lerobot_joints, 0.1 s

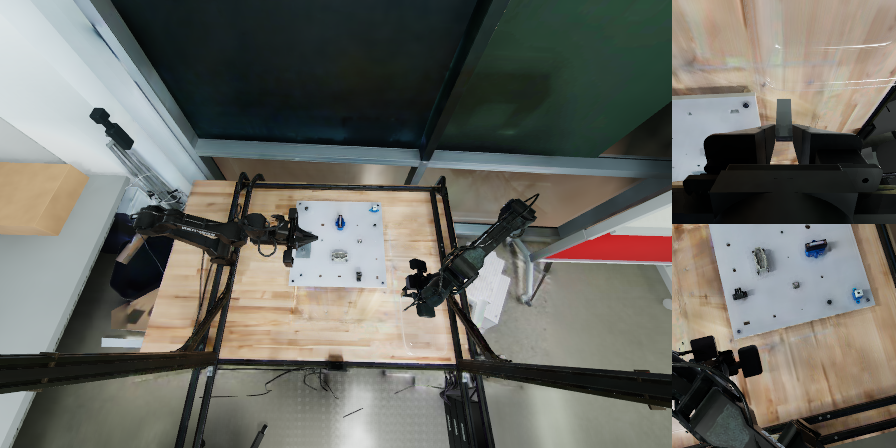R joints 42 64 45 -43 16 38, 227 139 128, 51 9 -86, -3 100 9, 16. Camera 475 318 1029, 0 -43 -90, -100 -3 1
{"j1.pos": 41.9, "j2.pos": 64.5, "j3.pos": 45.0, "j4.pos": -43.4, "j5.pos": 16.4, "j6.pos": 37.7, "grip.pos": 20}

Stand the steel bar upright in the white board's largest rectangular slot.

{"j1.pos": 32.3, "j2.pos": 62.5, "j3.pos": 43.2, "j4.pos": -39.9, "j5.pos": 11.2, "j6.pos": 29.6, "grip.pos": 0}
